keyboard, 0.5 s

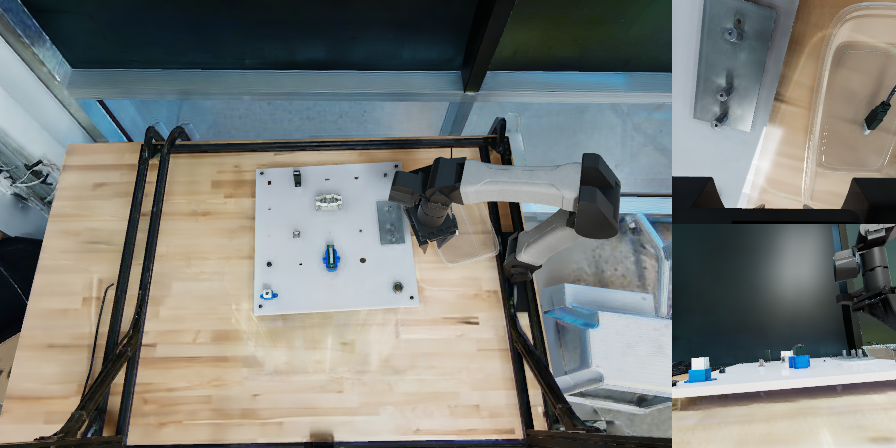R 206 972 352, 1 100 1, 95 -2 31, 33. Camera 1069, -1 92 39, 100 1 0

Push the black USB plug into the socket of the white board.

> d45 f1 w52 e2 z2
